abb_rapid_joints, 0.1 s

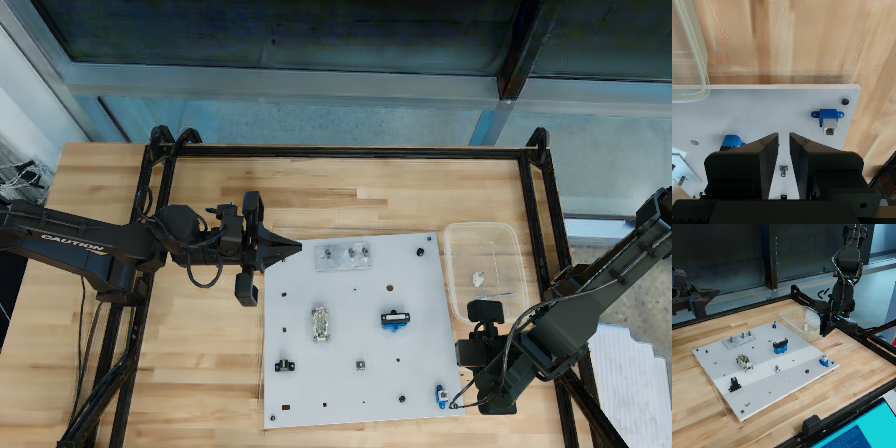R joints 42 78 55 -52 16 37, 234 146 112, 36 -5 -93, -3 100 -7, 10. Camera 469 310 1028, 1 -43 -90, -100 -2 0
MoveAbsJ [41.8,78.3,54.9,-52.4,16.0,37.2], vmax, fine, tool0;
g_MoveTo 10.0;

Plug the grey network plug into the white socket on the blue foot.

MoveAbsJ [40.0,73.2,51.2,-53.2,15.2,35.8], vmax, fine, tool0;
g_MoveTo 17.3;
